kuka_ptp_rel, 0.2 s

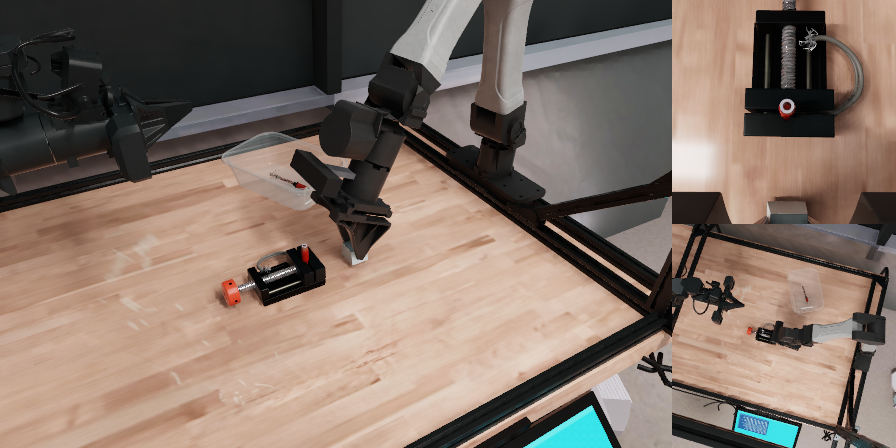R joints 11 99 50 -16 4 10, 327 60 23, 43 1 -90, 2 -100 -1, 26. Camera 676 622 545, -39 -71 -59, -88 48 0

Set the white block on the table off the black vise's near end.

PTP_REL {A1 -0.01, A2 -0.06, A3 -0.08, A4 0.04, A5 -0.01, A6 -0.01}
GRIP(0.0)
